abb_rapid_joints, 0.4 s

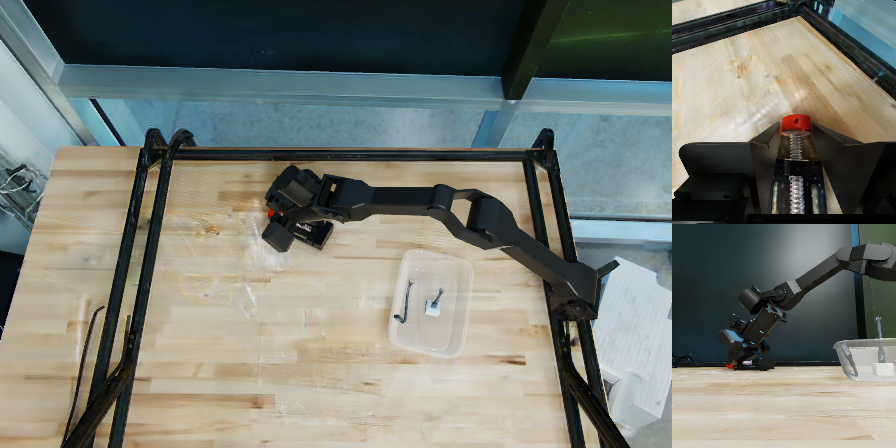R joints -17 147 118 -18 4 7, 616 -205 25, 64 -27 -72, -42 -91 -4, 33. Camera 474 304 1036, 1 -43 -90, -100 -1 0
MoveAbsJ [-17.4,146.6,117.9,-17.7,3.6,7.0], vmax, fine, tool0;
g_MoveTo 32.6;

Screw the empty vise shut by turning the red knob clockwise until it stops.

MoveAbsJ [-13.3,149.2,122.1,-20.7,18.8,-1.5], vmax, fine, tool0;
g_MoveTo 27.6;
